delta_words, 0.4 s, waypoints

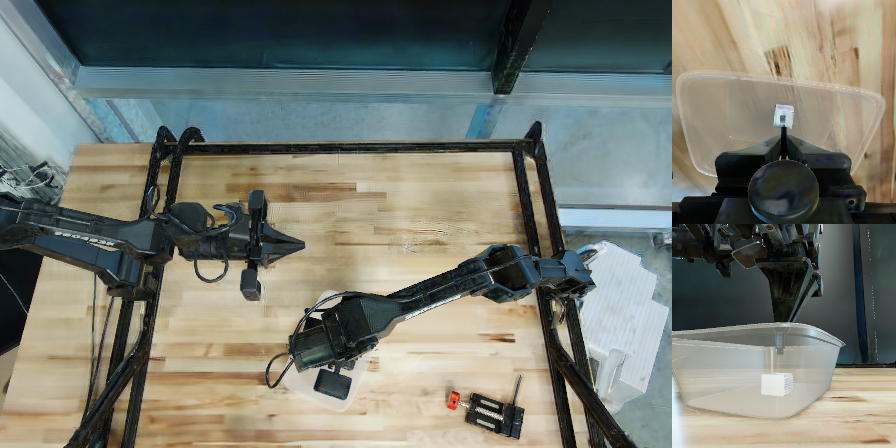R -12 949 163, -14 99 3, -30 -2 -95, 7. Camera 1032, -2 91 42, 100 2 0

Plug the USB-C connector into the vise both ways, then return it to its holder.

R left 2 down 10 cw 2 close 7
